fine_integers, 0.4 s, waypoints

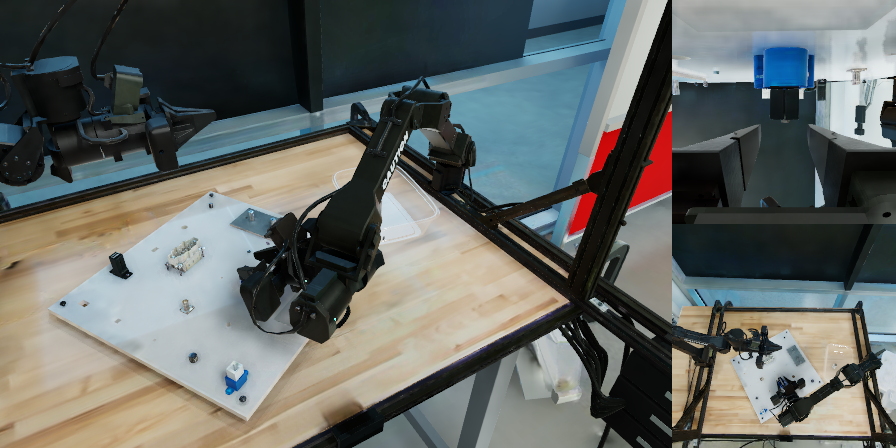R 487 113 87, 51 -80 -32, 85 53 1, 38. Camera 656 680 588, -39 -70 -59, -87 49 0
48665,11252,8712,9512,17047,-6703,3783

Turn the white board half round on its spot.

49315,10228,6082,9502,17056,-6675,3675
